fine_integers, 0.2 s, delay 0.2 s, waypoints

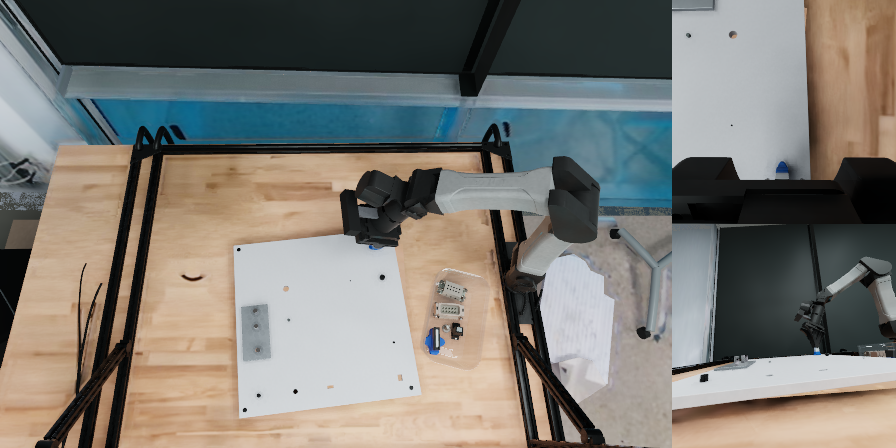R 332 -85 75, 42 4 -91, 9 -100 0, 37. Camera 446 308 1057, -2 -40 -92, -100 1 1
33186,-8538,7506,-30413,-1372,-6728,3656

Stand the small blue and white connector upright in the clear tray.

32923,-8398,6021,-30675,-1106,-6447,3621
